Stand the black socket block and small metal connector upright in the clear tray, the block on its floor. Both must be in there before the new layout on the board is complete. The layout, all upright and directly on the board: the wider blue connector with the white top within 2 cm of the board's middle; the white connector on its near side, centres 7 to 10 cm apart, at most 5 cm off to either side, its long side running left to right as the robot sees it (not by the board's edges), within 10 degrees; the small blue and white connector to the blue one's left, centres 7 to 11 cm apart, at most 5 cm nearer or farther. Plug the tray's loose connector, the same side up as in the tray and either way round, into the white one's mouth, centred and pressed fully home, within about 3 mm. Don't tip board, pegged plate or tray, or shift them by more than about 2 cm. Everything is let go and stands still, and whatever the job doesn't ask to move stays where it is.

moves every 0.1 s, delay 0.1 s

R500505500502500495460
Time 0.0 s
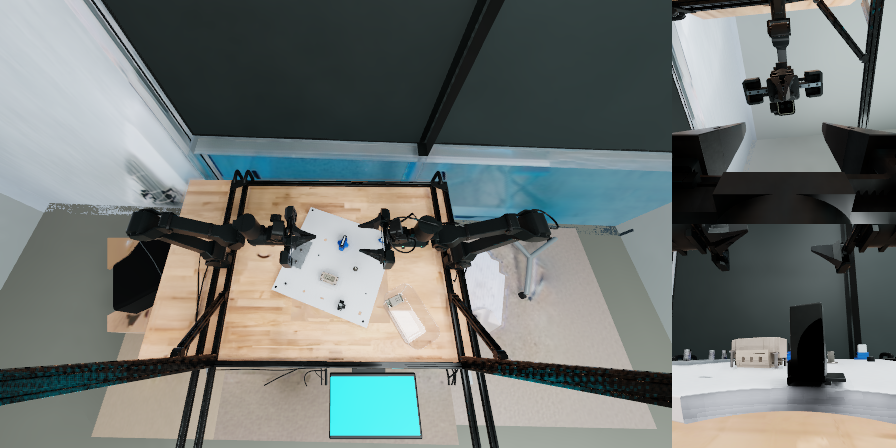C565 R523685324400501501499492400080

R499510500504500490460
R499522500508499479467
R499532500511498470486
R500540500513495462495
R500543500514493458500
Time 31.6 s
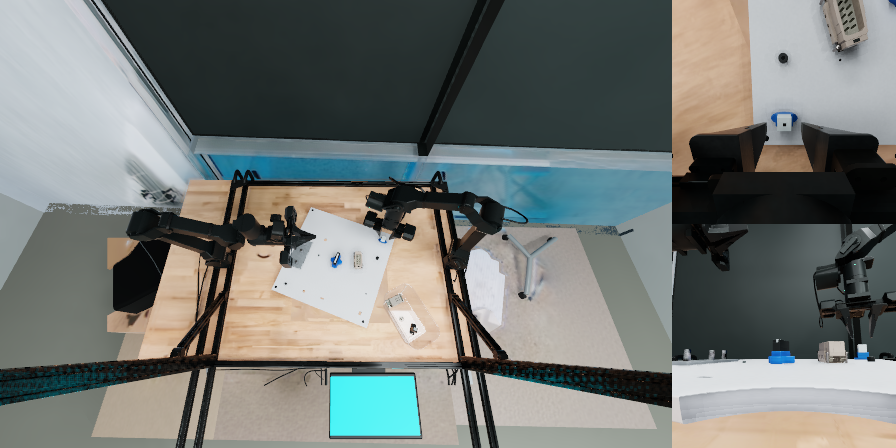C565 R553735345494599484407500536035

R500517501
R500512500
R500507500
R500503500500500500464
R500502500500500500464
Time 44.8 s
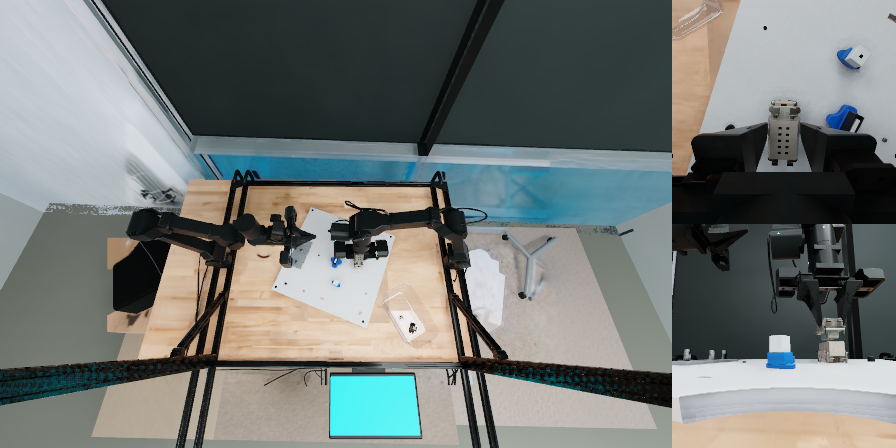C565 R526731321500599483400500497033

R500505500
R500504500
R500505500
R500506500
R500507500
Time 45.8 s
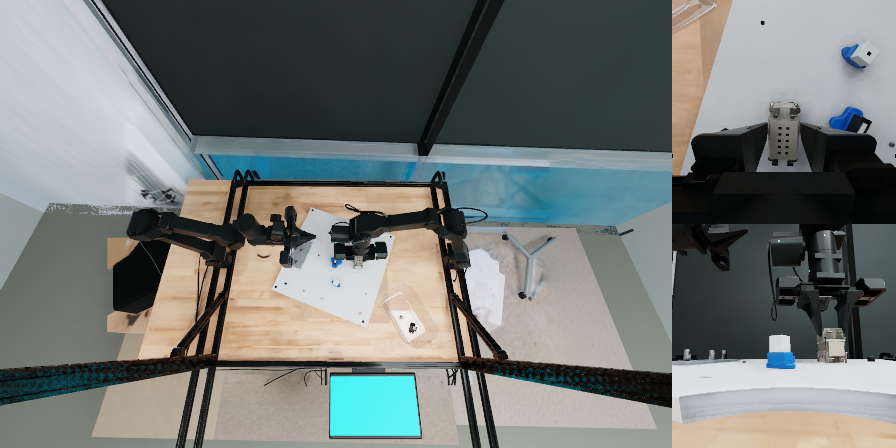C565 R526736321500599483400499497033

R500500500
R500500500500500500490
hold
hold
hold
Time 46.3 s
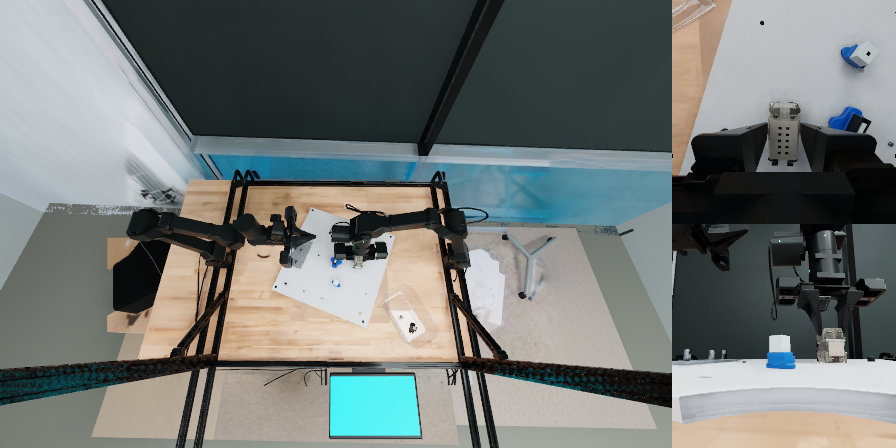C565 R526735321499599483400499497033

R500501500500500500516
R500501500500500500516
R500496500500500500514
R501489500
R502475502
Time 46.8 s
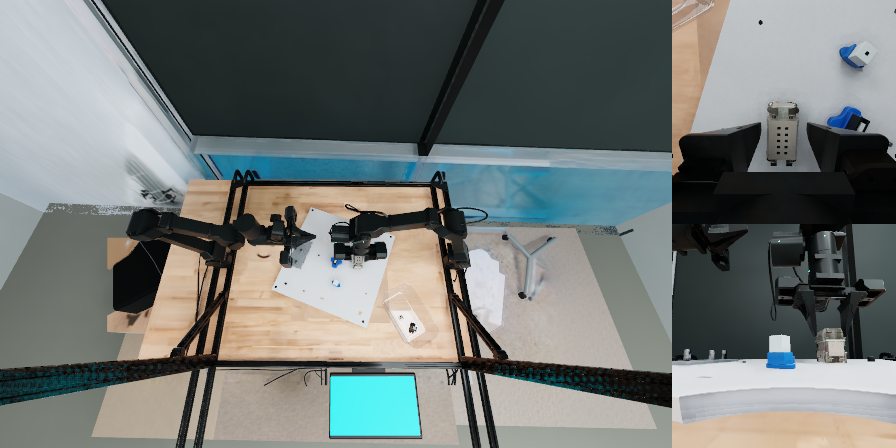C565 R526735321499599483400498497047

R503465503501500500500
R511463517505500500500
R520468530509500499500
R523477537511501499500
R523483535511500499500
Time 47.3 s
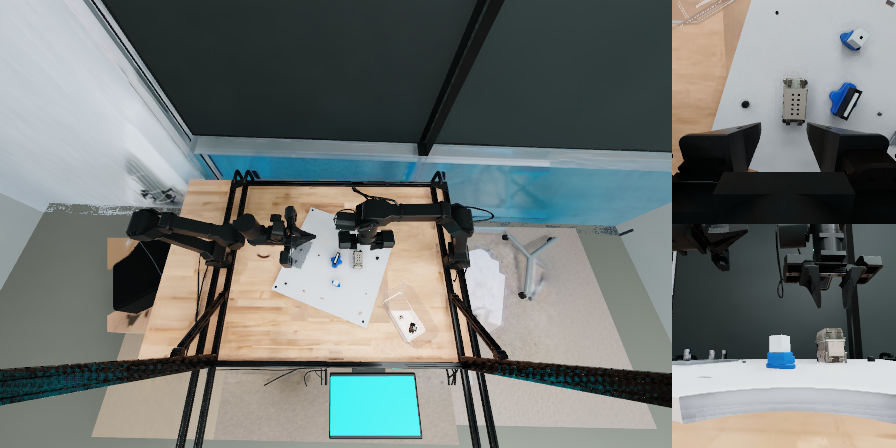C565 R531720329500600491400499498047

R517490525508500500500
R511494517505500500500
R504497507
R501499502
hold
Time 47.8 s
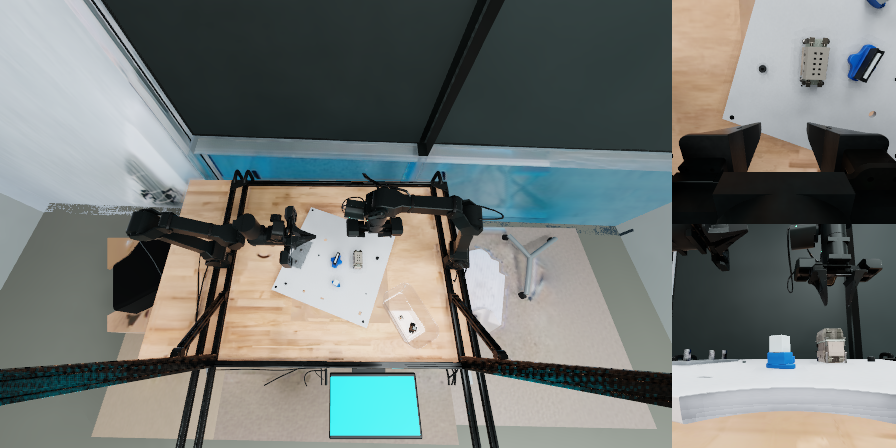C565 R537716339500600501400500498047

hold
hold
hold
hold
hold
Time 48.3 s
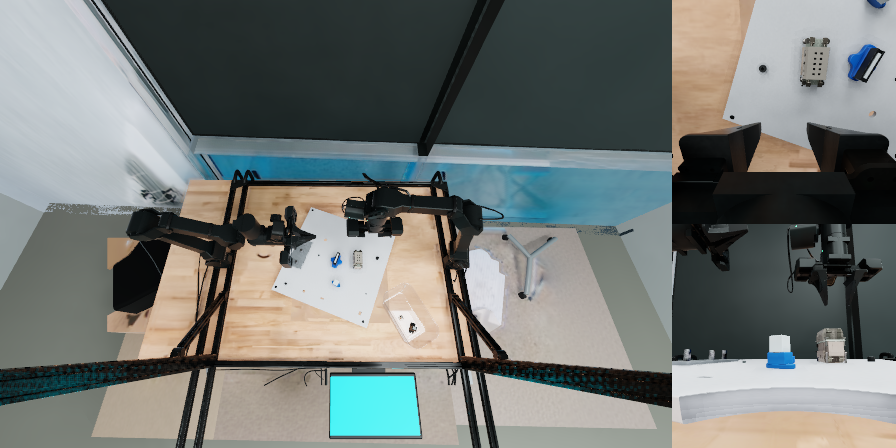C565 R537716339500600501400500498047

hold
hold
hold
hold
hold
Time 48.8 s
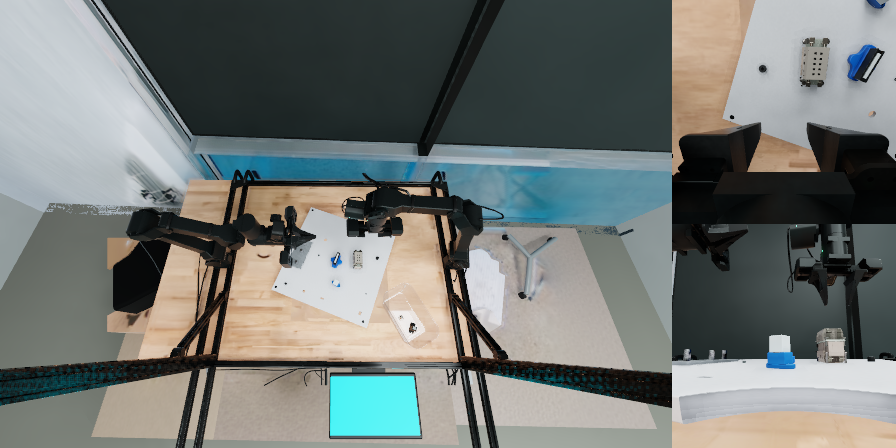C565 R537716339500600501400500498047

hold
hold
hold
hold
hold
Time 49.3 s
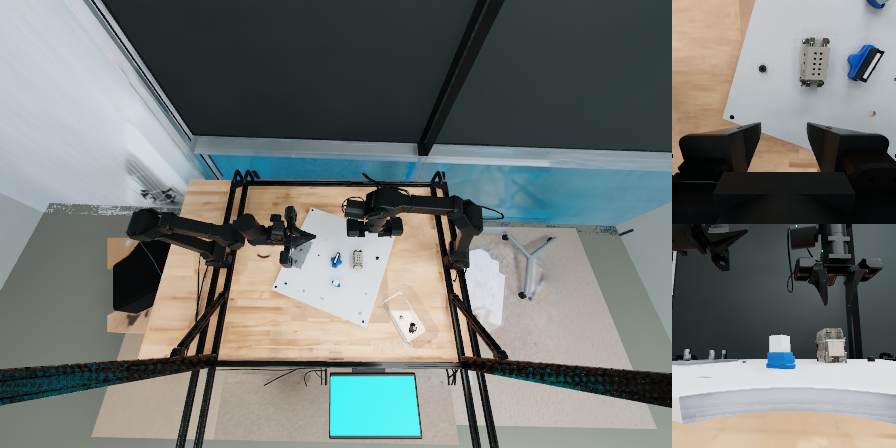C565 R537716339500600501400500498047

done
